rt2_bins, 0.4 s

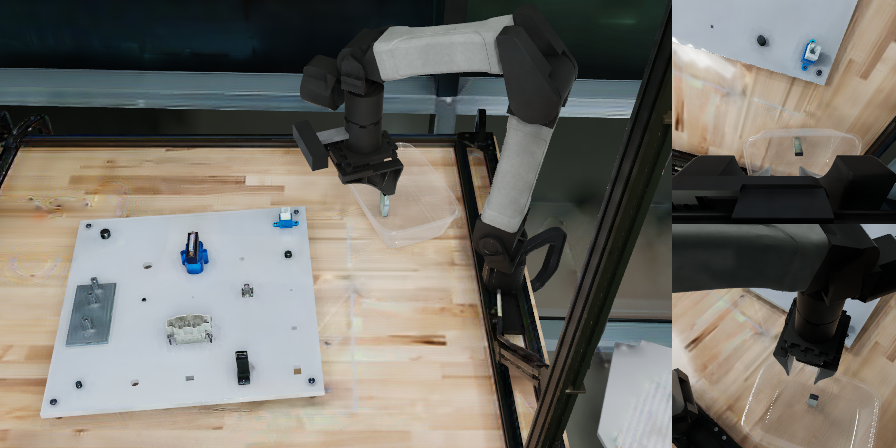R 183 -134 109, 0 -1 -100, 36 -93 1, 43. Camera 263 831 926, 0 -73 -69, -100 0 0

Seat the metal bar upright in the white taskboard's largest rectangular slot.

0 127 118 122 130 130 125 109
